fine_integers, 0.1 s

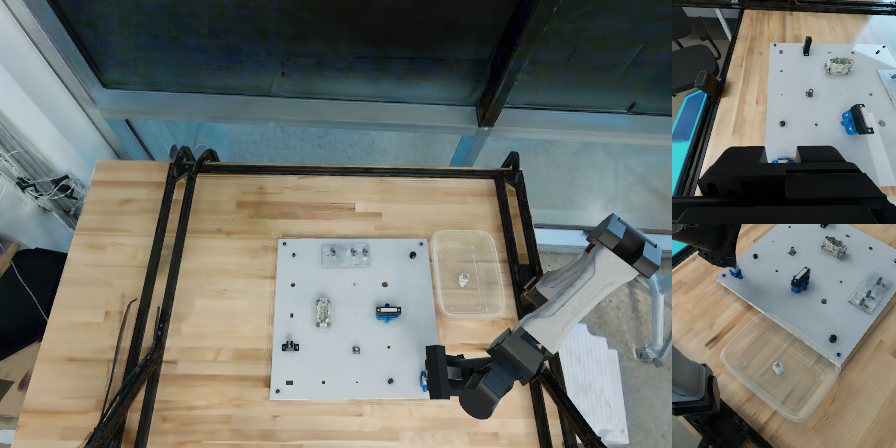R 277 192 75, 65 -2 -76, 1 -100 3, 7. Camera 499 298 1039, -1 -44 -90, -100 -1 2
27653,19164,7524,29193,370,10820,686

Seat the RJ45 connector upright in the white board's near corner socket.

27659,19011,7295,29139,378,10813,3684
